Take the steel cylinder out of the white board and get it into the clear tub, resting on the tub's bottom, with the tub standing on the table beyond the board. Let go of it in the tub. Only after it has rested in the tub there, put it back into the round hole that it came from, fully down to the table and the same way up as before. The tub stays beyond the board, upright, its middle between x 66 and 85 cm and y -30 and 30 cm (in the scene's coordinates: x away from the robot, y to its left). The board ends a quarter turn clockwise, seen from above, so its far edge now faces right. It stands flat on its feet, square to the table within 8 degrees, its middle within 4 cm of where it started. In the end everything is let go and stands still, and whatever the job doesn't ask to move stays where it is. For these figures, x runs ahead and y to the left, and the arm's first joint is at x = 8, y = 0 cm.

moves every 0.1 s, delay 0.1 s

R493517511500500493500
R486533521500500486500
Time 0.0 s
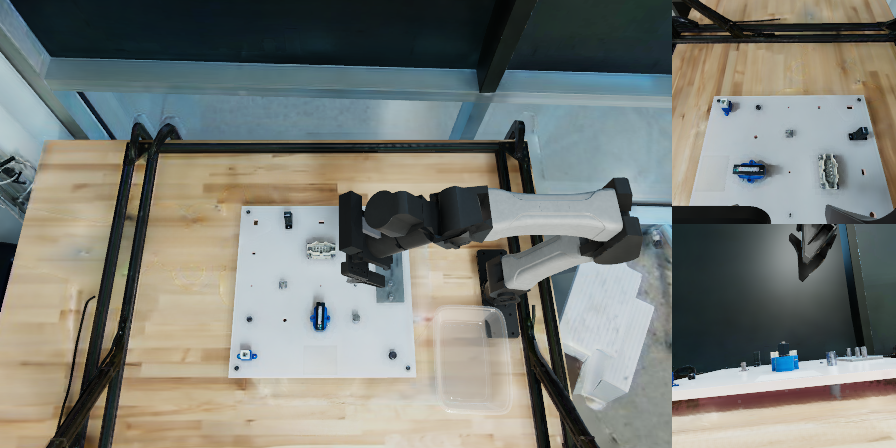C567 R507717326429571499502503600074

R480550530501500480492
R480562532501498475492
R484563529500496474495
R486559528499495474500
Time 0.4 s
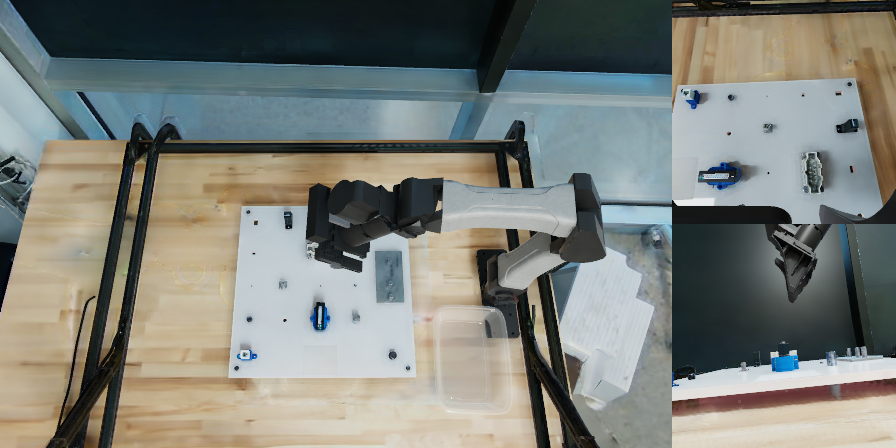C567 R500730336442581503506501600064

R489558528499495474494
R492560528499495473500
R502545517498495478500
R510529506498496484500
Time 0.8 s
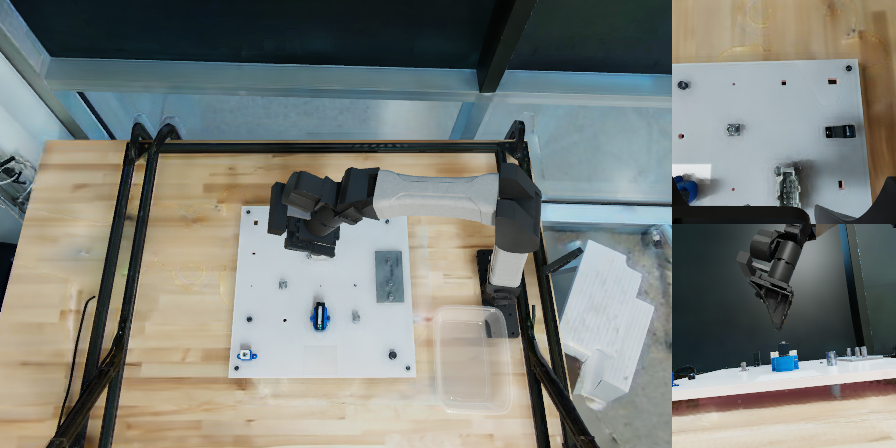C567 R491747348461592502505500600059

R516514499498497489500
R513508497498497492500
R512509497498497493500
R512510497498498493500
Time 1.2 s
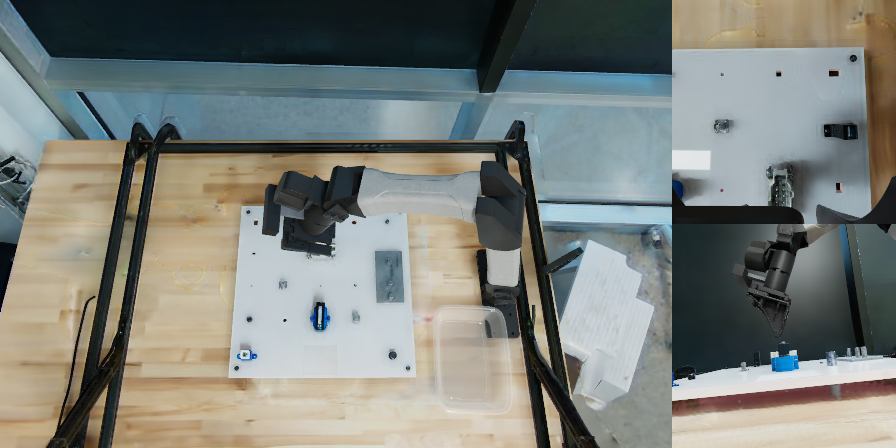C567 R492748348465593502503499600059

R511510497498498494500
R508509498498499495500
R505508499498499496500
R503506499
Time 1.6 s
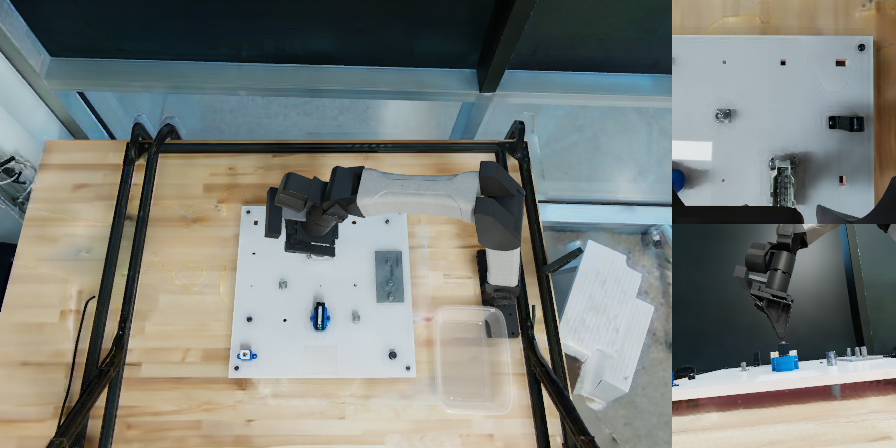C567 R495750347469595500502501600059

R501503500
hold
R498499502
R498499501
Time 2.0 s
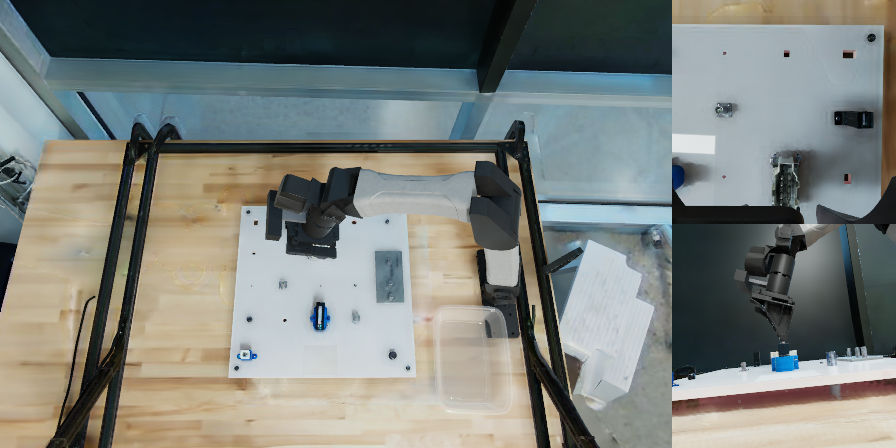C567 R495751347471596499501502600059

R498499501
R498499500
R498499500
R498499500
R498499500
R498499500
R499510501500500498493
R500519501500500495493
R500526501500500494500
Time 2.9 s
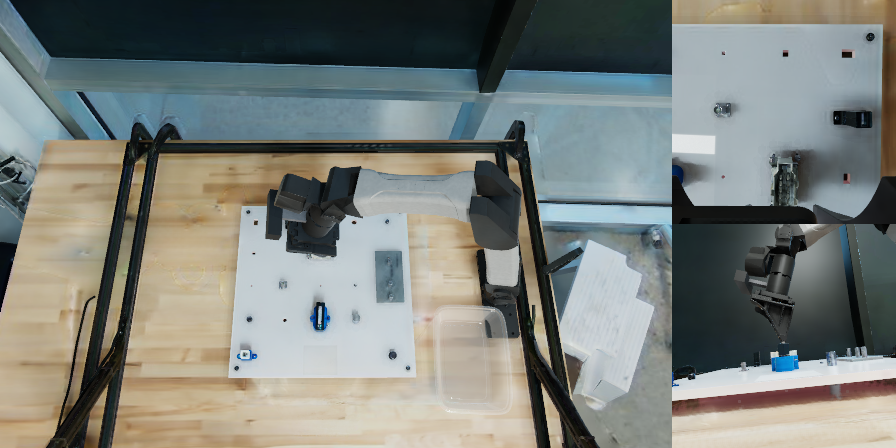C567 R496753347472596498502502600050

R500521501501500495500
R499517501502500496492
R498514501502500497493
R498516502502500497500
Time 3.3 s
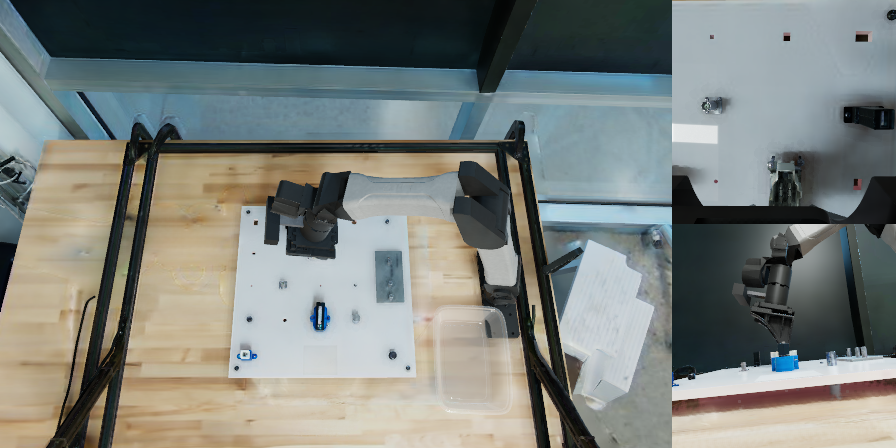C567 R497758347478598497502504600042

R498515502502500497500
R497512502503500498500
R496511502503500499500
R496511503503500499500
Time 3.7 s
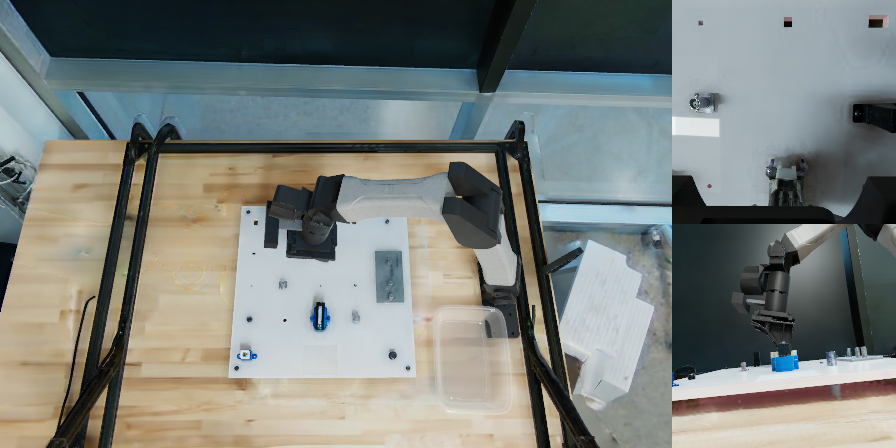C567 R497762347482598496502504600044

R496511503503500499500
R496508503
R495506503503500500500
R495503504503501501500
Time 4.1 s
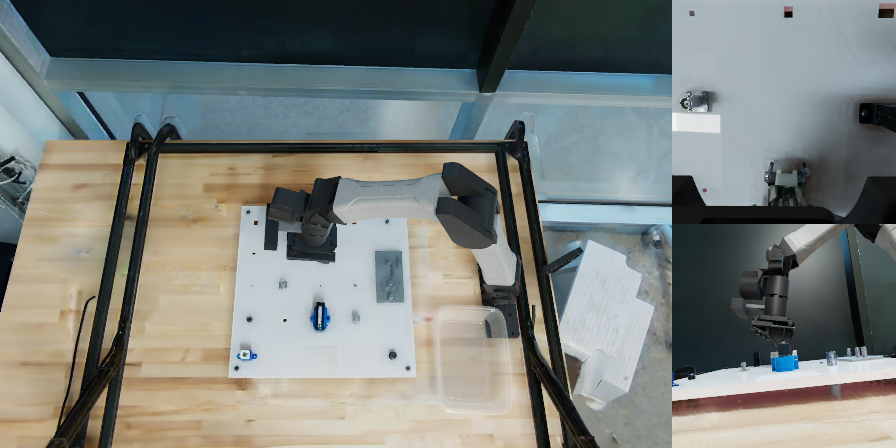C567 R498764347484599496502505600044

R495503504503500501500
R494502503503500501500
R494502503503500501500
R495502503503500501500
R496501503503501501500
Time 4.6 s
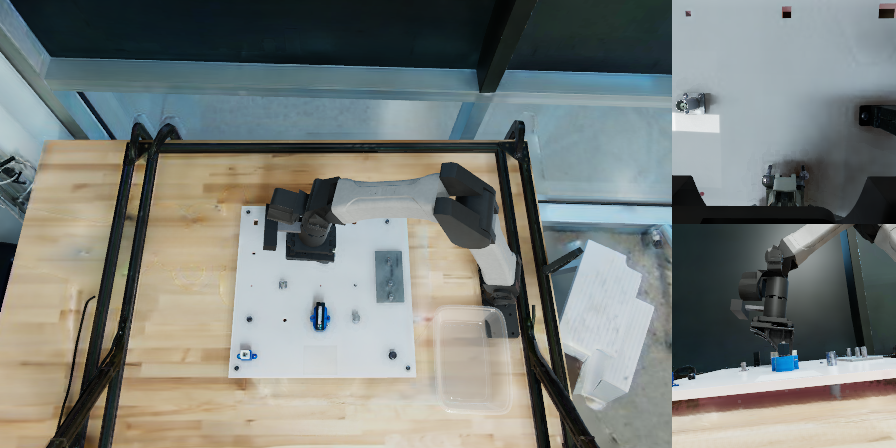C567 R497765347484599497502504600044

R498500502
hold
hold
hold
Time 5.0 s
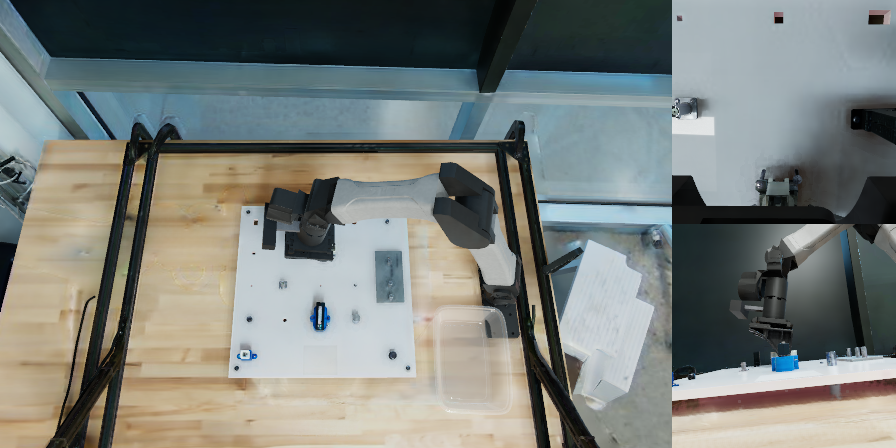C567 R496765348483599499502502600044

hold
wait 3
R500500499499500500460
R500500499499500500460
R500500500500500500470
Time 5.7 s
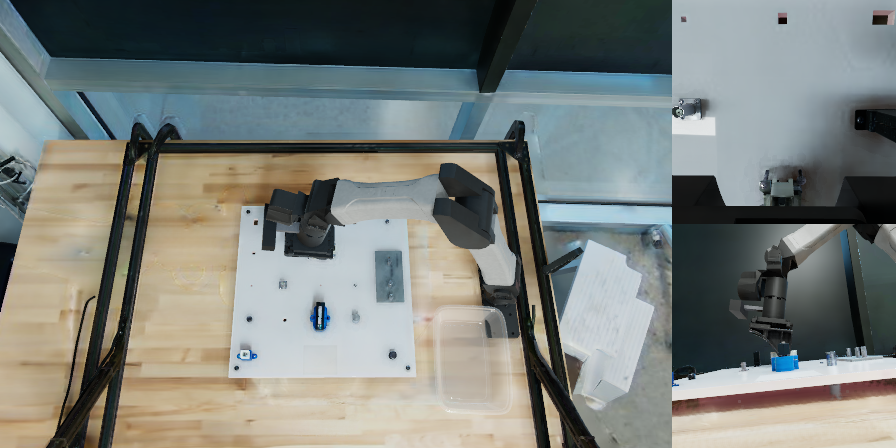C567 R496765347483599498503502600028

R500500502500500500473
R500500502500500500473
R500500502500499500473
R497493501503499500490
R493487501505499500490
R493487502505500500490
R494487502504500501490
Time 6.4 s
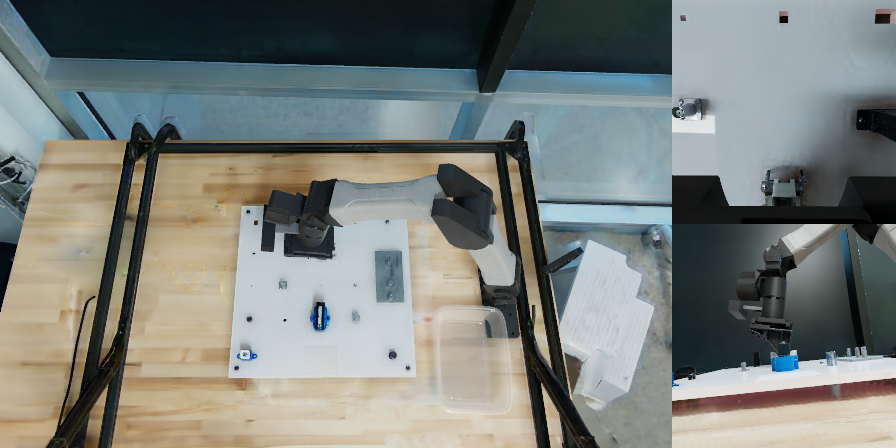C567 R496765347486599499503501600027

R493487502503499503490
R493487502503499504490
R493487502503499504490
R493487502503499503490
R493488502503499503490
R493488502503500504490
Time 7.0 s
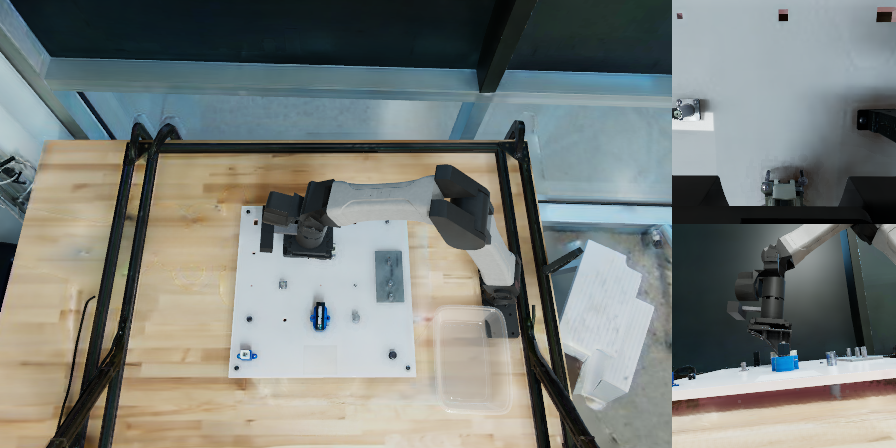C567 R496765347487599500503501600027

R494488502503500504490
R494488503502500504490
R494488503502500504490
R495489503502500504490
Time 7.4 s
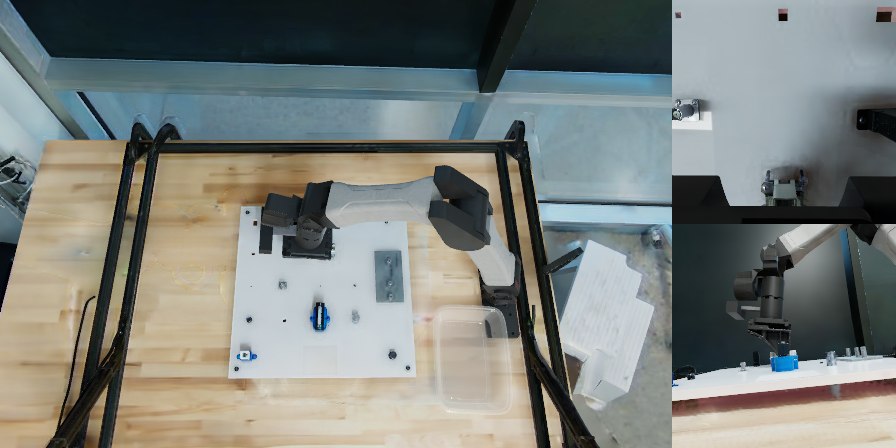C567 R496765347487599501502499600027

R495490503501500504490
R496491503501500504490
R496491503501500503490
R496491503501500503490
R496491503501500503490
R497492502500500503490
R498493501
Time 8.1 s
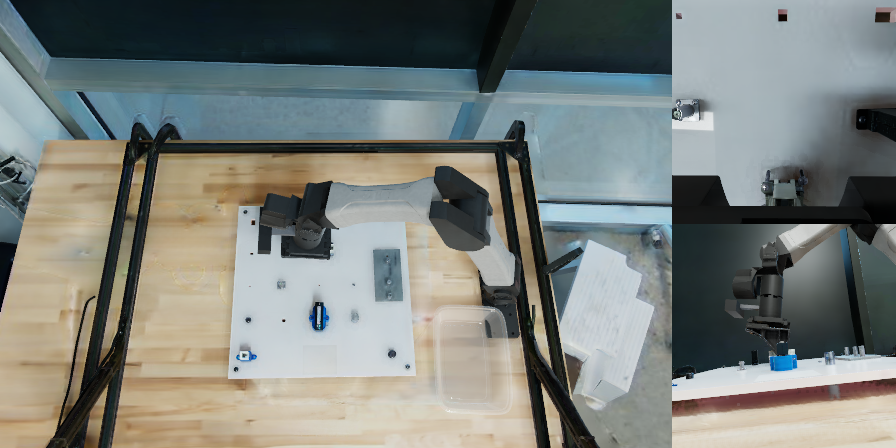C567 R495764347486599502502498600027

R498494500
R498495499
R498497498
R499498497
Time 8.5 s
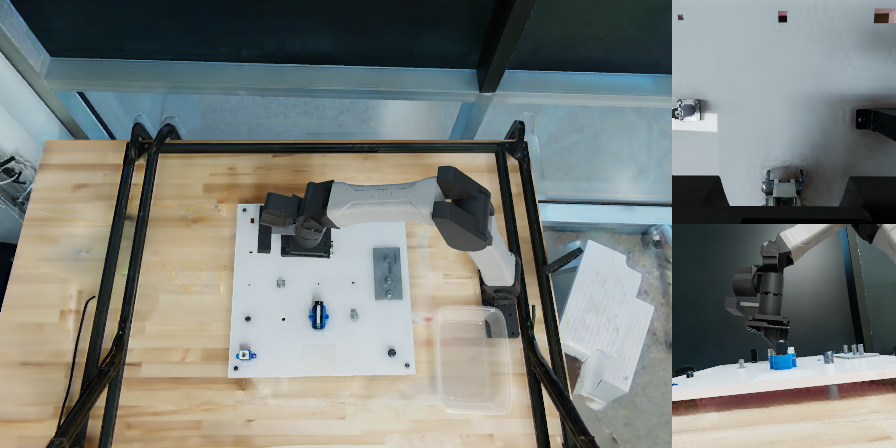C567 R495763348485599504502497600027

R499499497
R499500497
R499500497
R500500497
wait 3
R500501498
R500501498
hold
R498501499499502500490
R495501499499504500490
R496501500499508500490
R497501500499512500490
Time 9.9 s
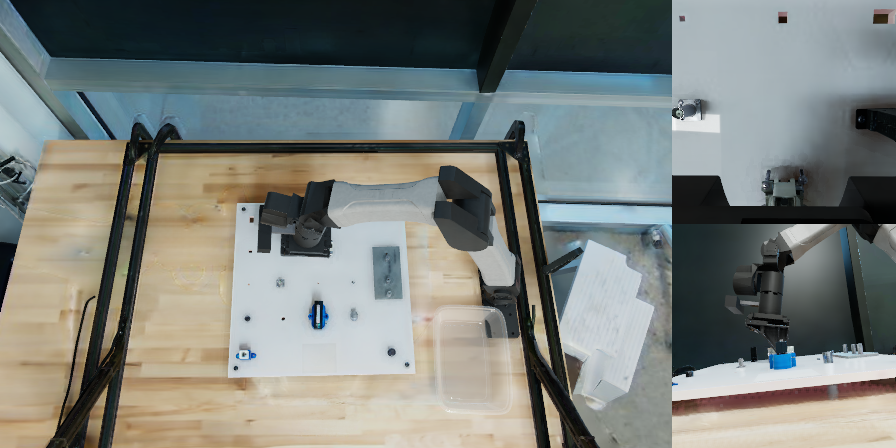C567 R495762348484599504501496600027

R500502500499518500490
R502502500499523500490
R503502500499527500490
R505502501500529499490
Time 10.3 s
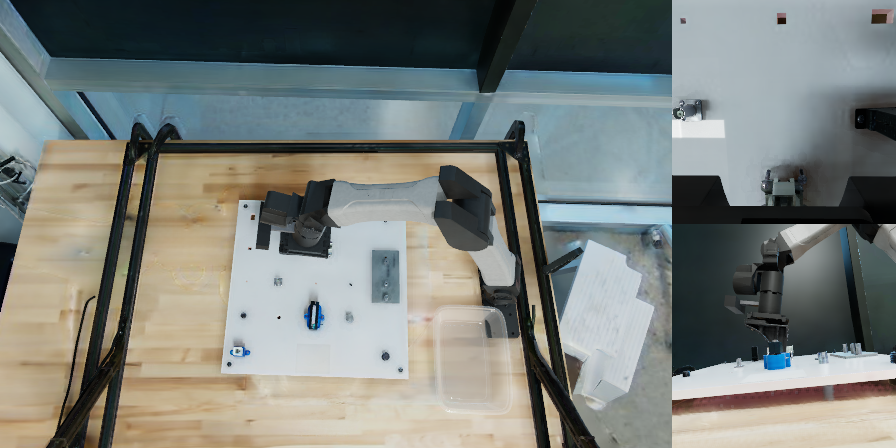C567 R495762347484599504512498599027

R507502501501530499490
R509503501501530499490
R511503500501530498490
R513505499501530497490
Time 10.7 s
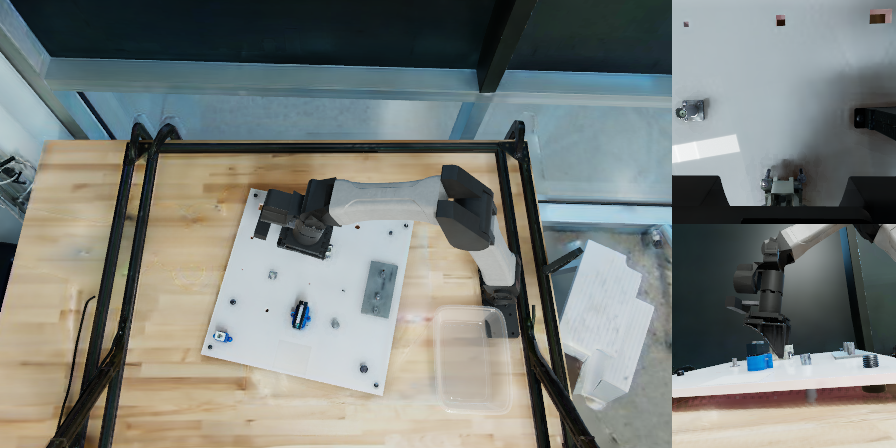C567 R495761347483598506531499595027

R513507499501530497490
R514508497501530496490
R513508495501530496490
R512508494501530496490
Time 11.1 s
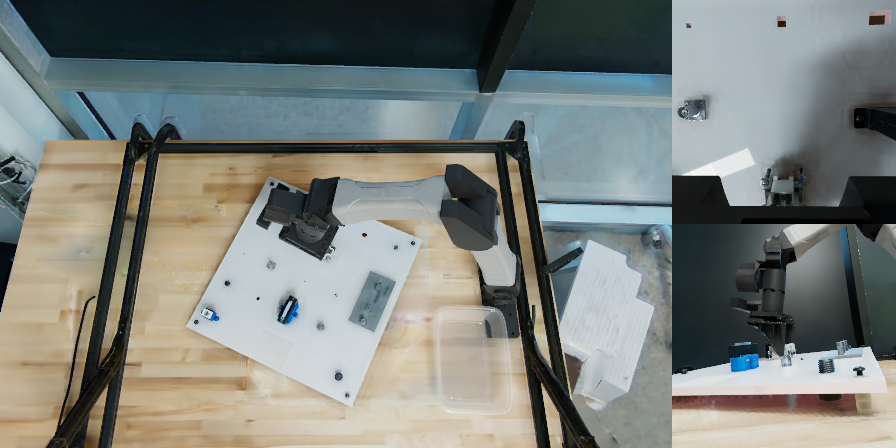C567 R496760347484598510551499586027

R511508493501530496490
R511508492501529496490
R511508492501529496490
R510508491501529495490
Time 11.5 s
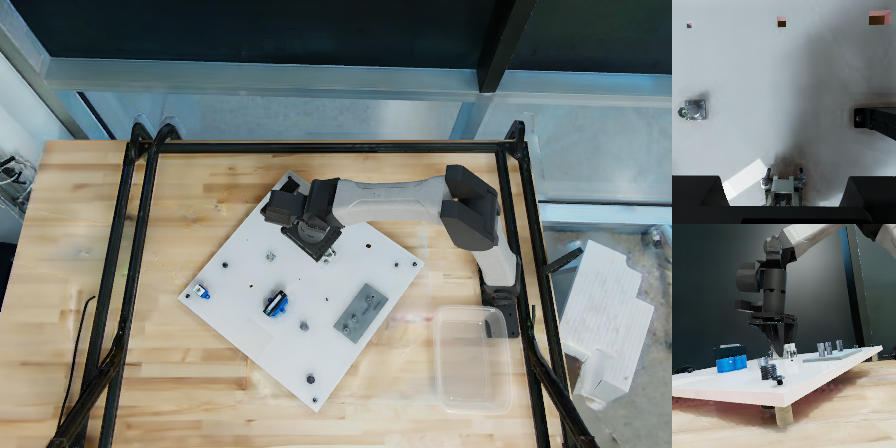C567 R497760345487598513568499573027

R510508491501529496490
R510508490501529495490
R511508489502529496490
R512508489502529496490
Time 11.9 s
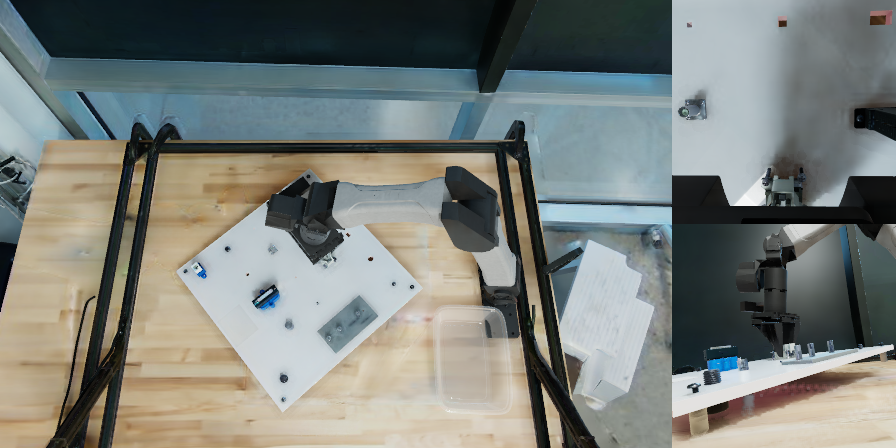C567 R498760343490598515582499557027

R515508489502529496490
R518508488501529495490
R523507487501529495490
R527507486502528495490
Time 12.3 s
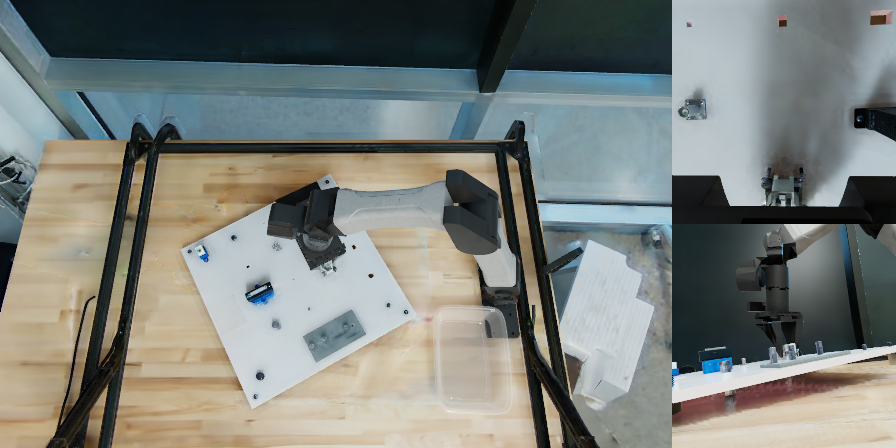C567 R499761338493598516592500540027

R532507485502528495490
R534507486502528495490
R535507486502528495490
R535507486502528495490
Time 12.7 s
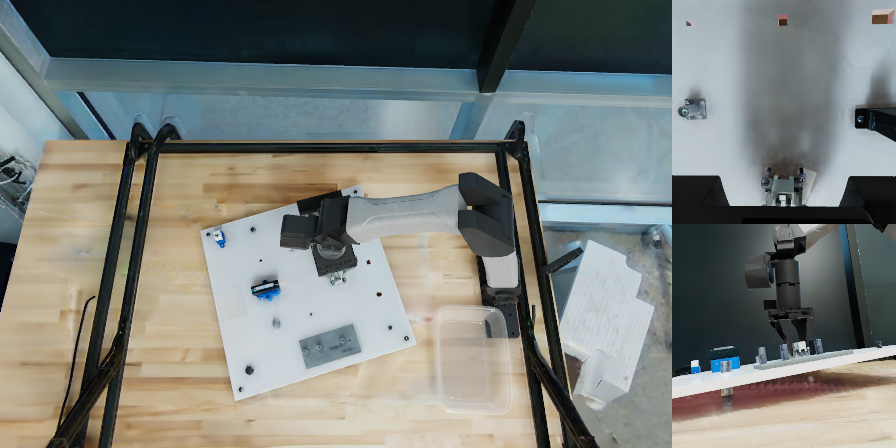C567 R505760333497599516598500522027

R528507488503525495490
R522508492503522495490
R515509497503516496490
R511510500503512496490
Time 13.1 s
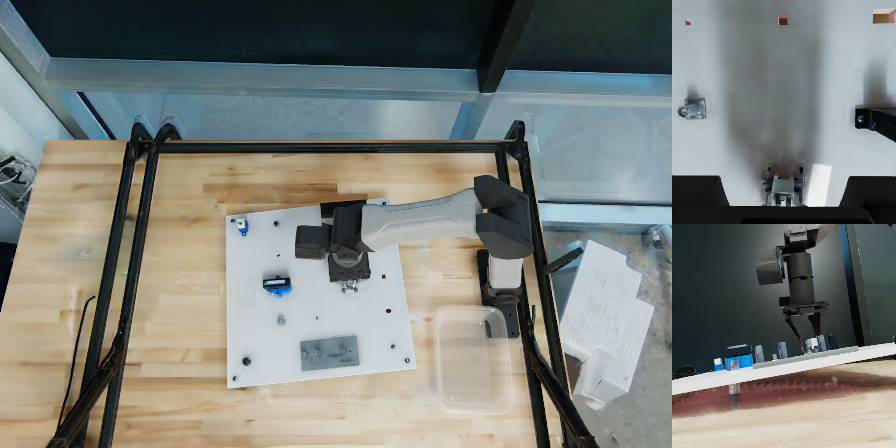C567 R512760328501599516600498503027

R509510502503509496490
R508511503503507496490
R508514503503506497490
R508517503503506498490
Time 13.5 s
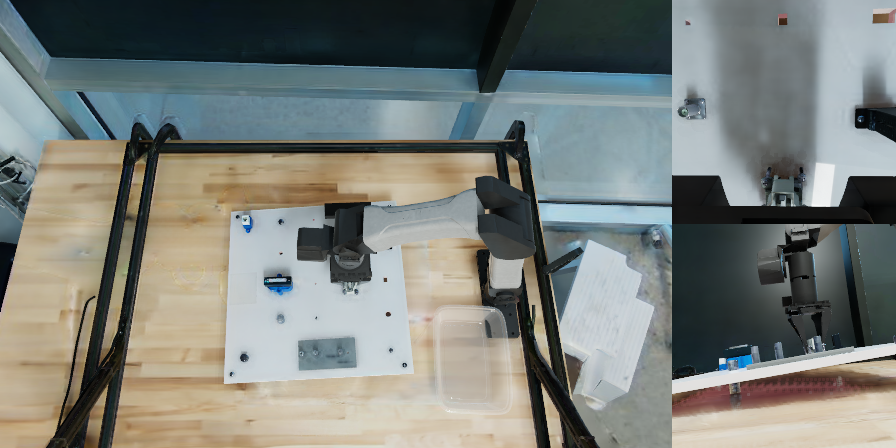C567 R512760328501599516600499500027

R508518503503506499490
R507519503503505499490
R506517503503505498490
R506515504503505497490
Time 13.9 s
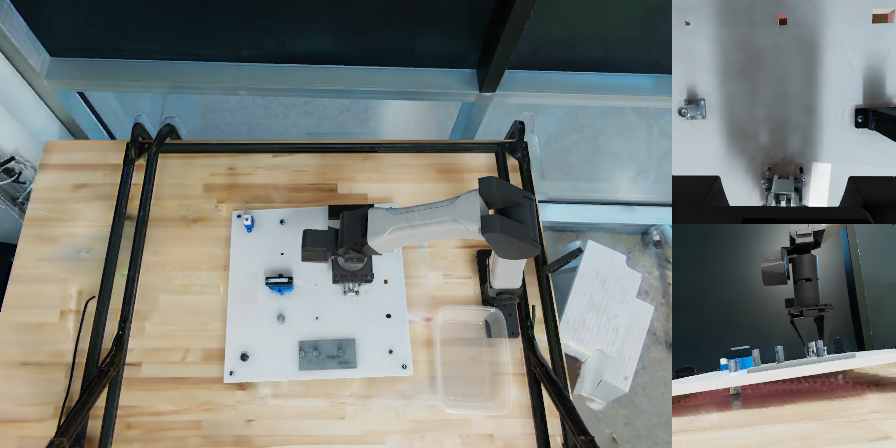C567 R513762328499599516600502500027

R505514504503505497490
R506514504503505497490
R505513504503505497490
R505513504503505496490
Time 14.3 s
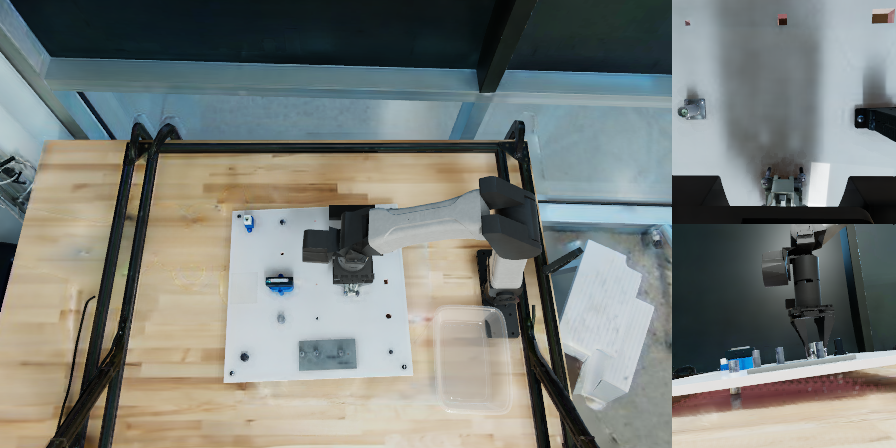C567 R513762328498599516600502499027

R506512504503504496490
R506511504503503496490
R506510504503502496490
R507509505503502495490
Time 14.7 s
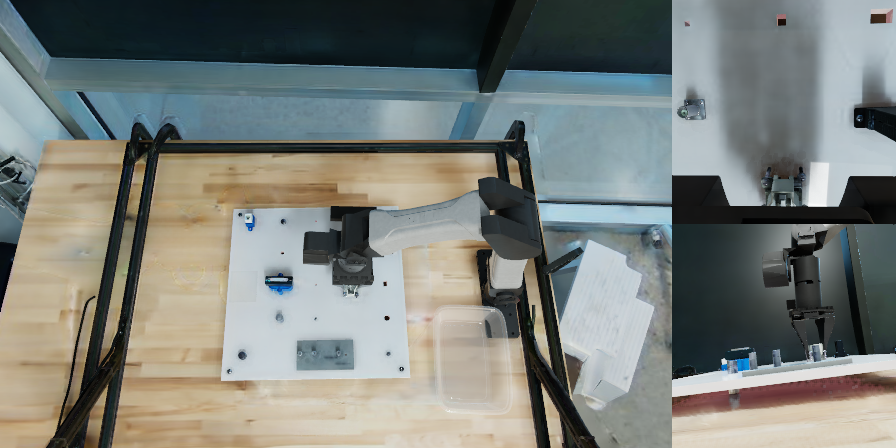C567 R513763328498599517600503496027

R507508505502501495490
R507508504502501495490
R507507503501500495490
R507507503501500495490
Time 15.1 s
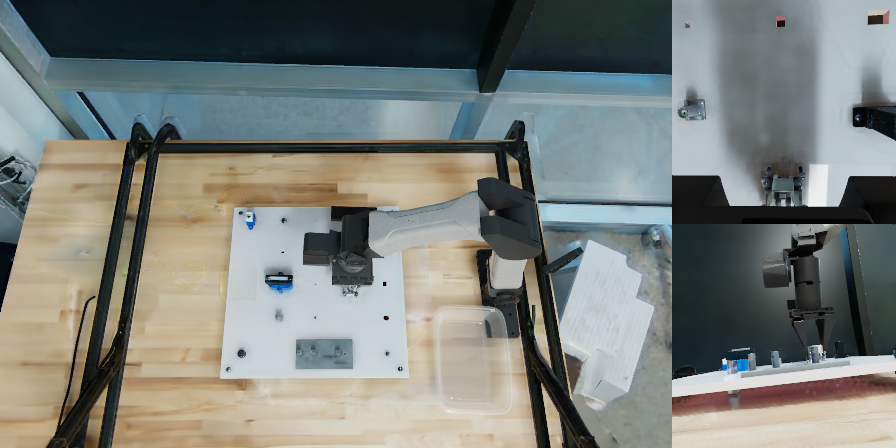C567 R512763328498598518600503495027

R507505502500500496490
R506504501500499496490
R506504501500499496490
R506504501500499496490
R506504501500499497490
R505504501500499497490
R505504501
R505504501
R505503501
R505503501
R505503501
R505503501
R504503501
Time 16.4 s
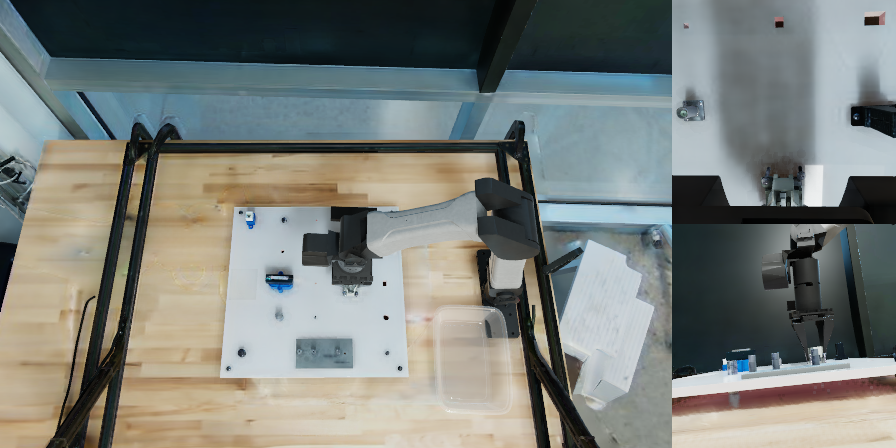C567 R513764328499598519600502495027

R504503501
R504503501
R504503501
R504503501
R504503501500500498524
R504503501500500498524
R504503501500500498523
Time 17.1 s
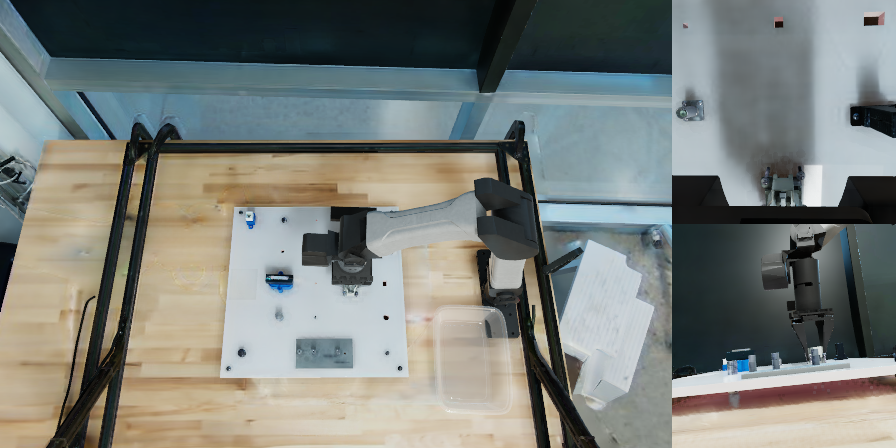C567 R514765330503598520600498493047

R498499493498498502500
R495498491498497504500
R495498491498497504500
R495498491498497503500
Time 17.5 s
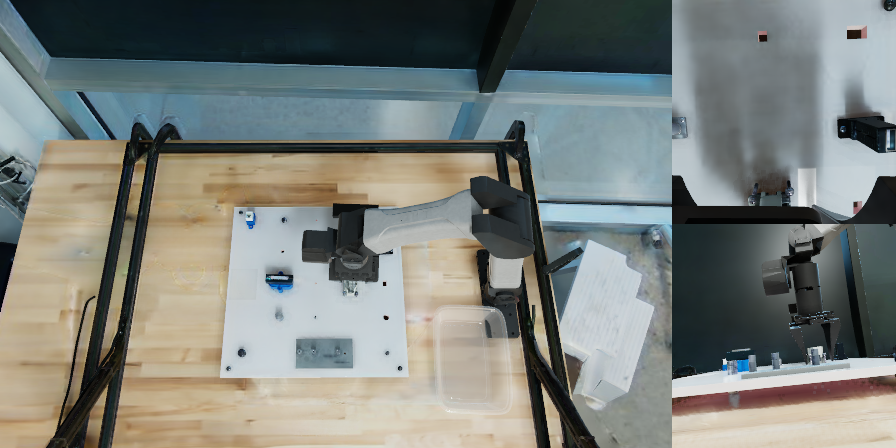C567 R515765331504598520600497493050

R496498491498498503500
R496498493498498503500
R496479493498498503500
R496461493498498503500
R498443493498481503500
R498429494498464504500
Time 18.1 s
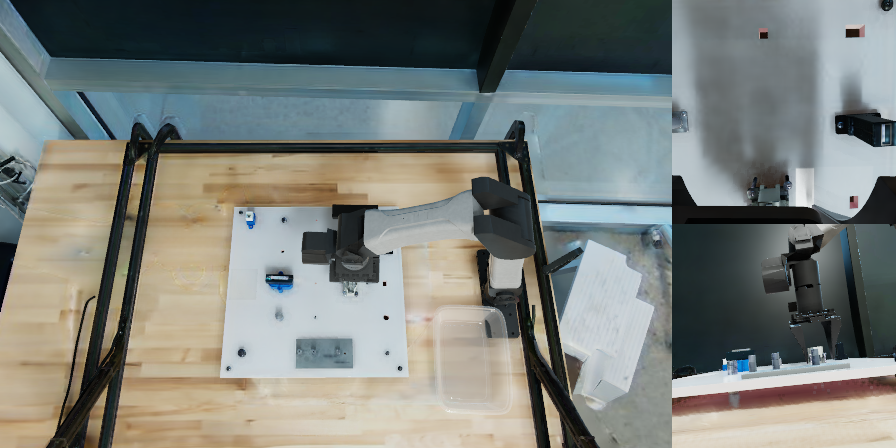C567 R515761330504598520600497497050

R506440491499448505500
R514457489501439505500
R522475486503434506500
R522485485503432507500
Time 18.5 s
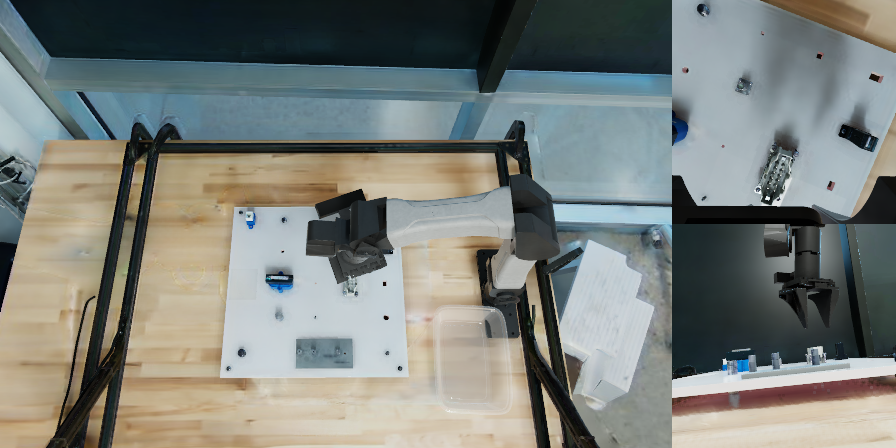C567 R518746328489597520588500548050

R516488484502431511500
R509487484501431514500
R507487483501430516500
R507487481501430516500
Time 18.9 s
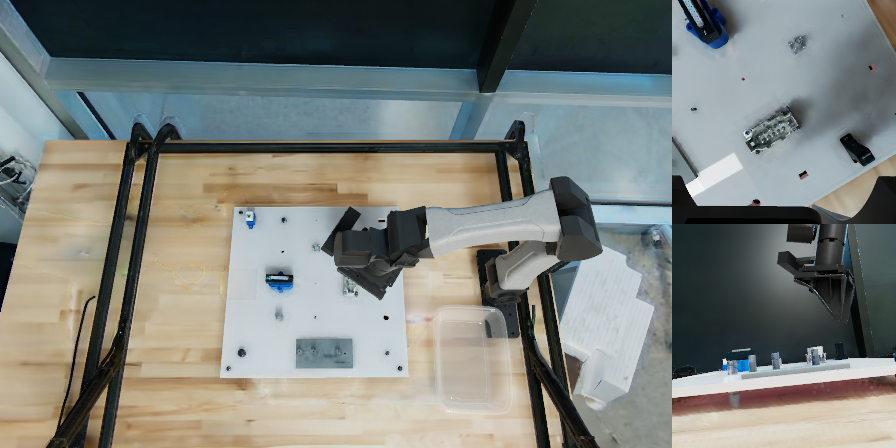C567 R526746325477597511547501588050

R508489479499430516500
R510491478496431515500
R516496475485434511496
R521498471475436505500
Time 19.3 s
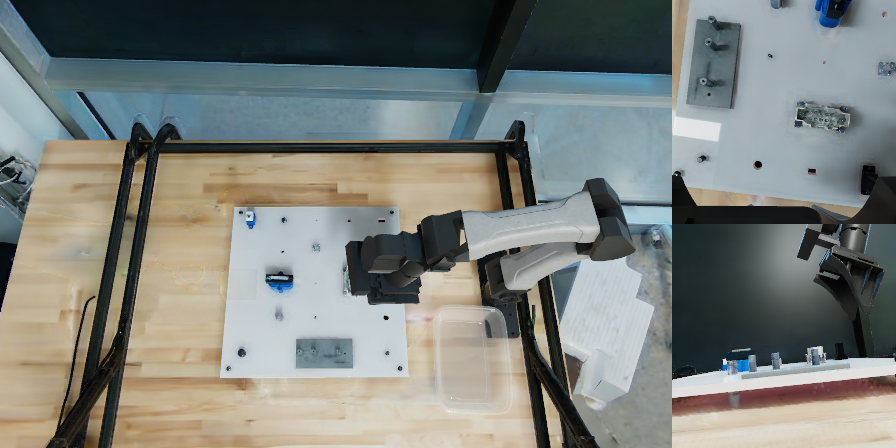C567 R533745318469594486474506597048

R528502468467438500494
R537506466464438495500
R544509464462438491494
R546508464462439491500
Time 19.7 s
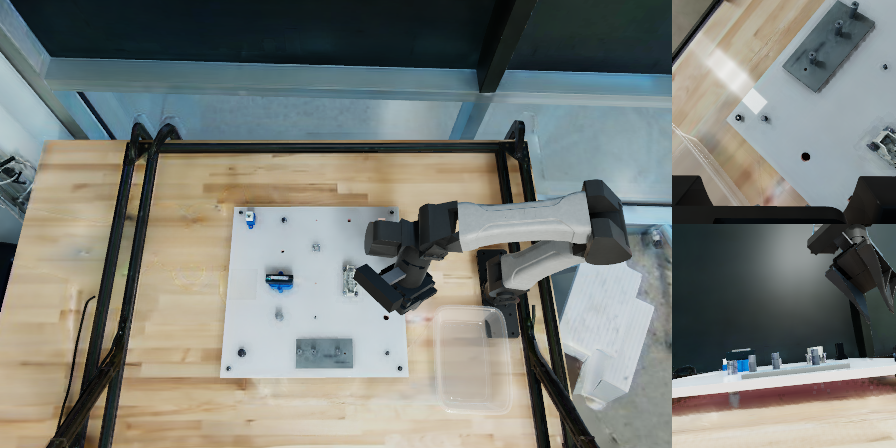C567 R541749310495585447428533561041

R533500474470450494500
R517493483479460500500
R503487490487475504500
R496487493491486506500
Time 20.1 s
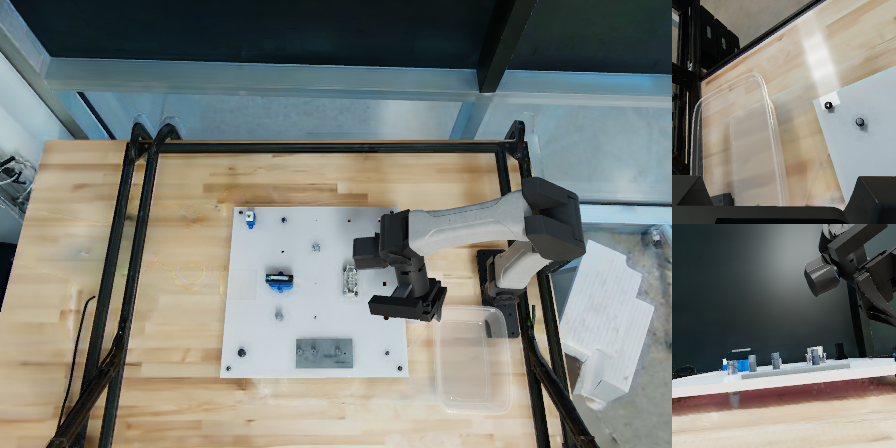C567 R550752304528570435414549515038

R496489495494494503500
R495491496496498502500
R494492496496500501500
R493492496497501501500
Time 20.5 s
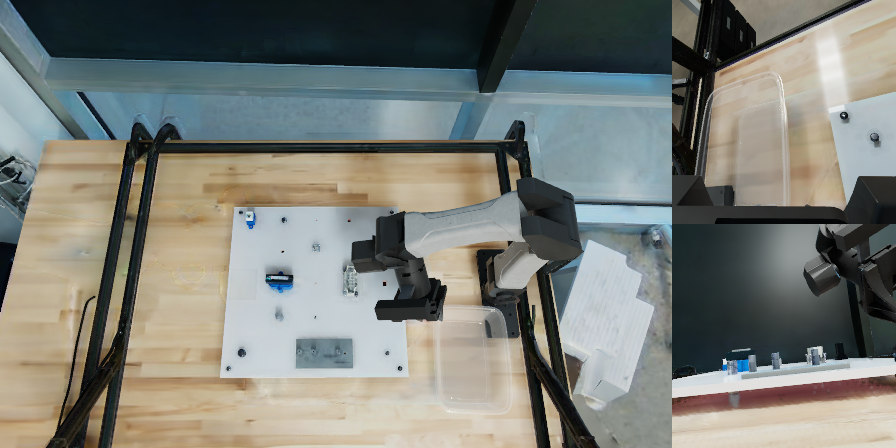C567 R551751304531569434412547509038

R494493497
R496496498
R499498499
hold
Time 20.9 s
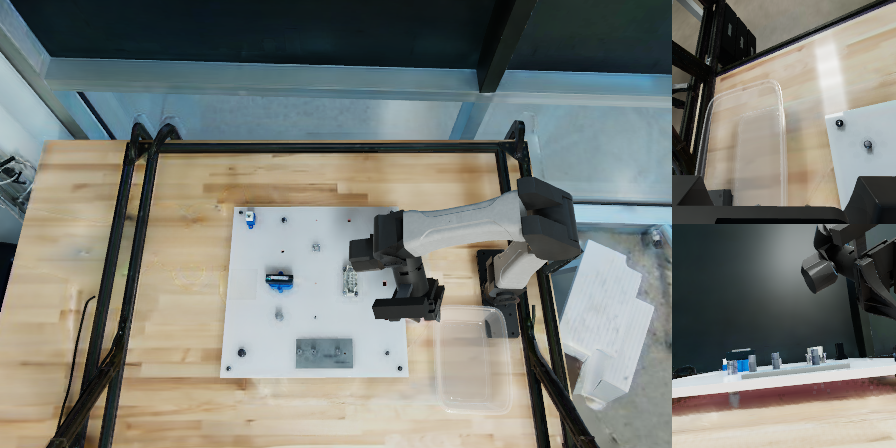C567 R549749303530568433412547508038

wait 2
R503509497
R507519494
R510526493500500500495
R509528492501500501495
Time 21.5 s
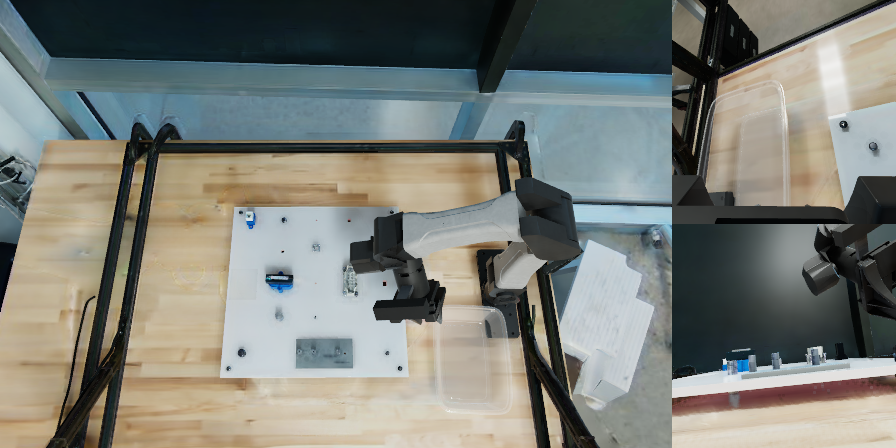C567 R552752302532566432413549507035

R503525494501501503500
R498518495501501505500
R498516496500502505500
R498515496500501504500
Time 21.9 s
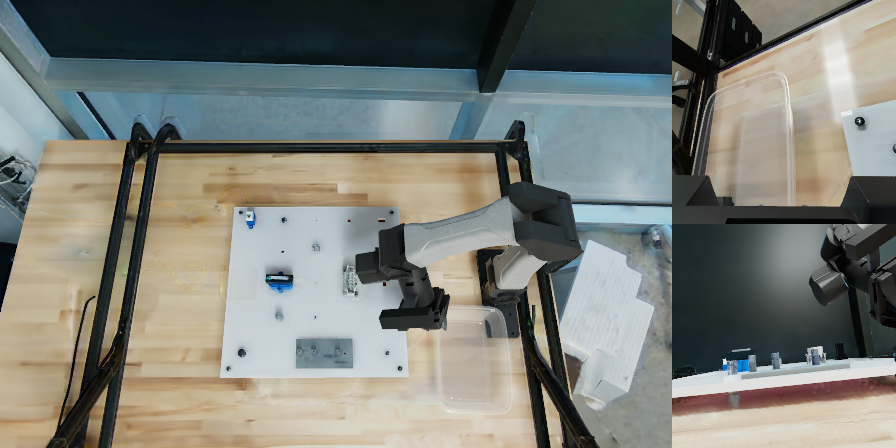C567 R554757300533566433413550507033

R500515496500501504500
R500514496501501504500
R501515497501501503500
R501514497501501503500
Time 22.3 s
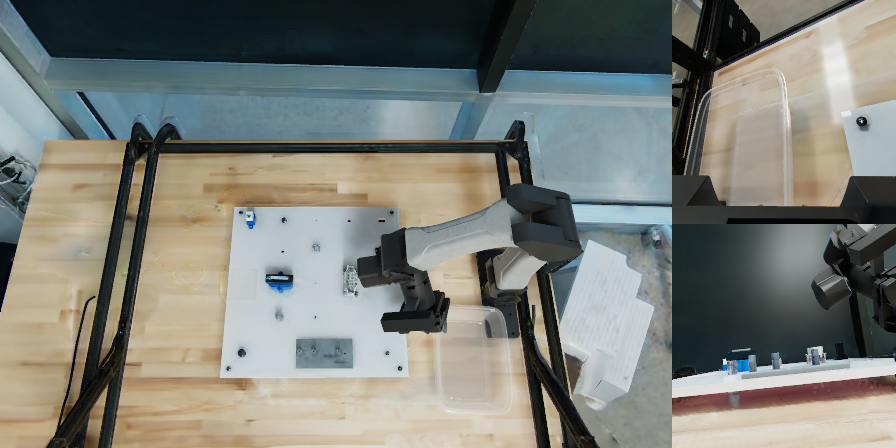C567 R555760299533566433413549507033

R499512497501501503500
R499510497501501503500
R498508498500501503500
R499507499500501503500
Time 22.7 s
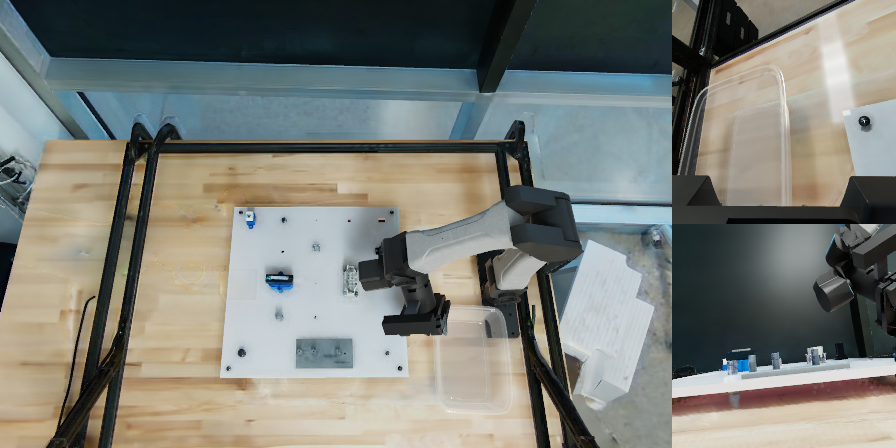C567 R556761299532567433413549507033

R499506499
R499506500
R499506500
R499504500
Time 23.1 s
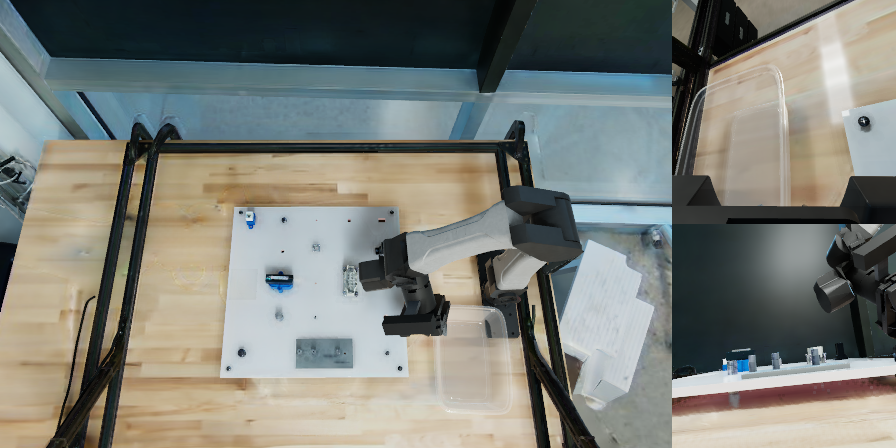C567 R556762298532567433413548507033

R498502500
R498500500
hold
hold
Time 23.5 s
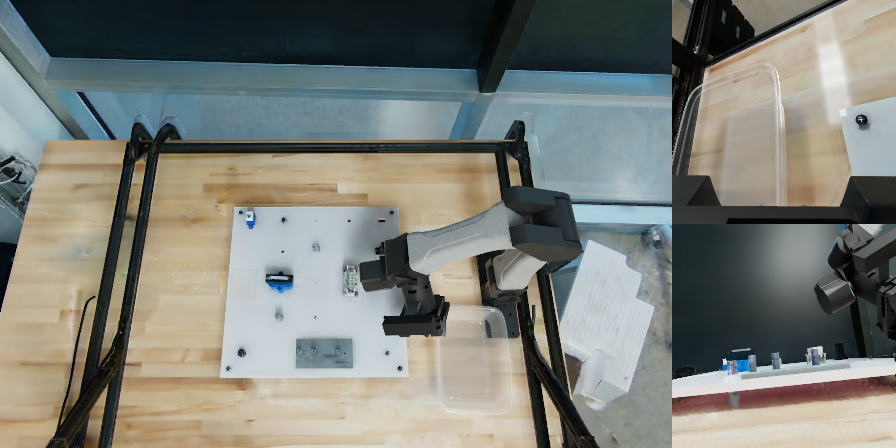C567 R555763298530567433412547507033

hold
hold
hold
R501500500500500499467
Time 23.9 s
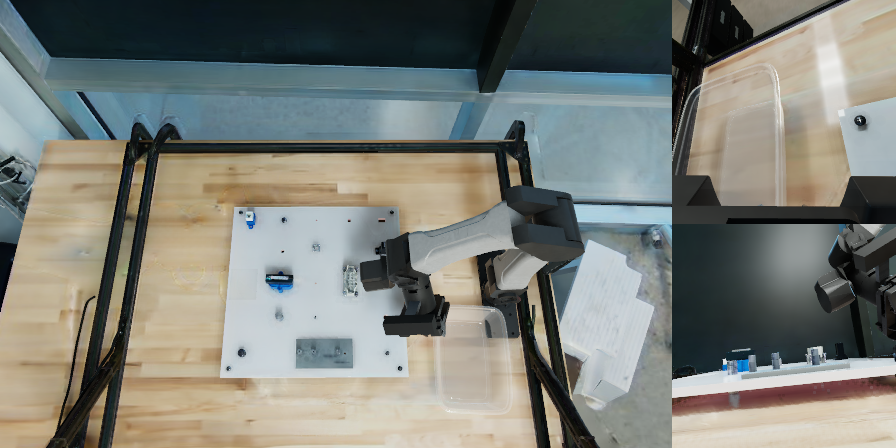C567 R555763298530568433412546508033

R501500500500500499467
R501500500500500499481
hold
hold
